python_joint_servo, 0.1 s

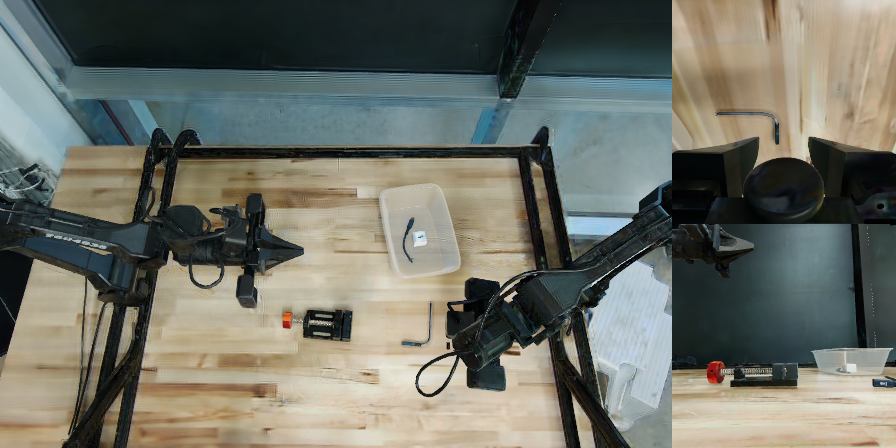R joints 32 78 56 -56 9 35, 238 116 123, 26 -2 -97, 7 100 0, 46. Camera 455 317 1042, 2 -43 -90, -100 -2 -2
arm.servo_j([0.553, 1.367, 0.983, -0.978, 0.157, 0.604])
arm.gripper.move(0.046)

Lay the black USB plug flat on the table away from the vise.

arm.servo_j([0.660, 1.245, 0.922, -0.980, 0.245, 0.701])
arm.gripper.move(0.049)
